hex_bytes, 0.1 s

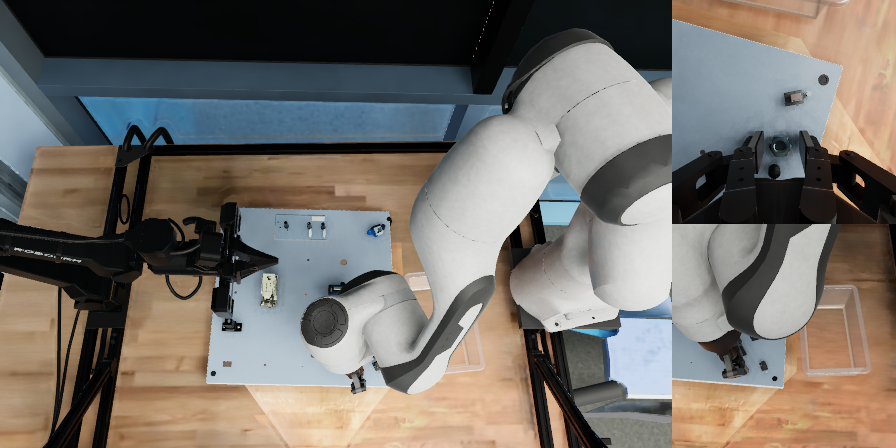R 46 1024 142, 17 99 -3, 25 -7 -96, 33. Camera 1080, 1 92 39, 100 -1 0

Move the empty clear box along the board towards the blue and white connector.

8427F379A81F7F373E9DD
